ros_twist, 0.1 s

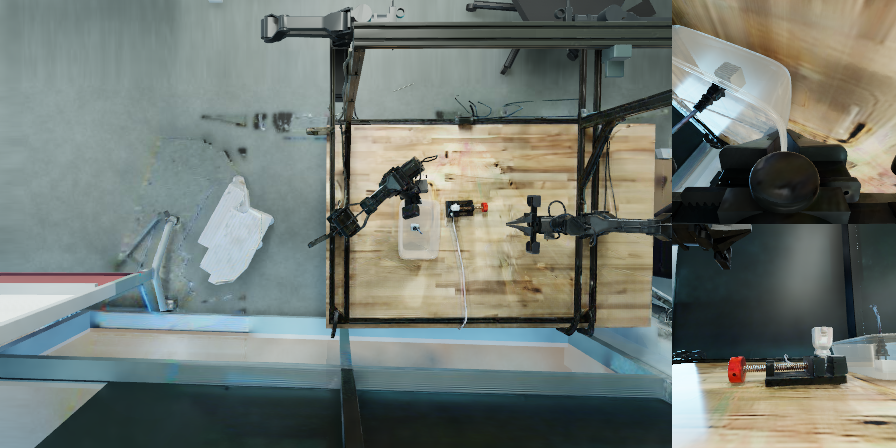R 286 76 52, 58 -40 -71, 1 88 -48, 5. Camera -13 84 2009, 0 -5 -100, 100 0 0

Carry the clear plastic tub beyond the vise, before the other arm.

twist: {linear: {x: 0.014, y: 0.003, z: 0.134}, angular: {x: 0.00, y: 0.00, z: 0.00}}
gripper: {position: 0.000}
